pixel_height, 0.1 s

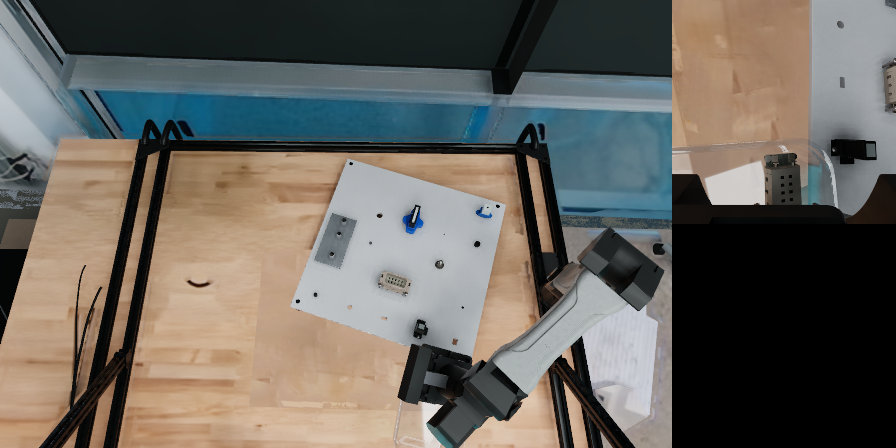R 202 986 139, -38 84 38, 28 -28 92, 45. Camera 1037, 0 91 42, 100 0 0

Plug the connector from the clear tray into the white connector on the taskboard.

R436369039501494501496
